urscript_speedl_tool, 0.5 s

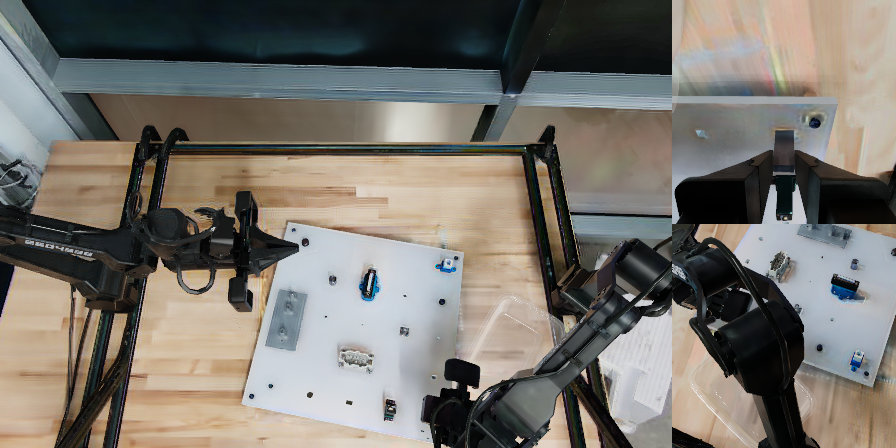R 174 963 70, -39 92 9, -20 1 -98, 16. Camera 1025, 0 91 42, 100 0 0

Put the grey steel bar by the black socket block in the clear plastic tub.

speedl(in_tool([-0.028, -0.011, -0.089, 0.00, 0.00, 0.00]), a=5)
rq_move(255)
